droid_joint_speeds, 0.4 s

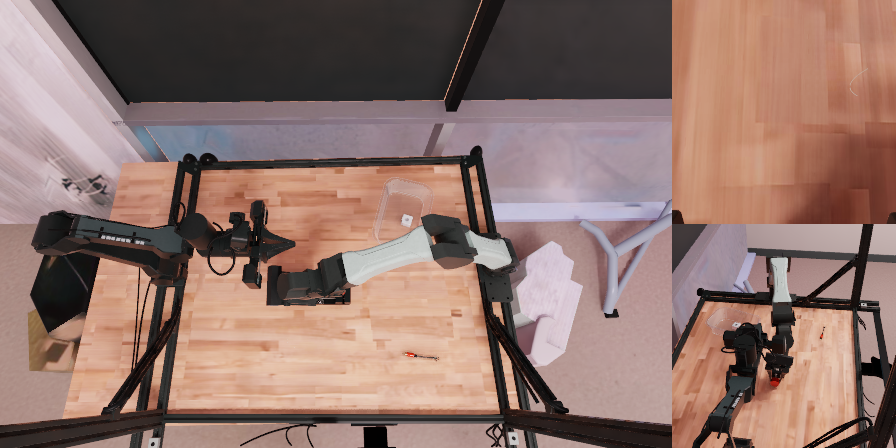R joints 11 136 109 -32 12 5, 535 68 28, 53 -11 -84, 0 -99 13, 29. Camera 452 314 1067, -1 -39 -92, -100 1 0

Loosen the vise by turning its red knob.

[-0.25, -0.05, -0.14, 0.16, -0.71, 0.15, 0.77]
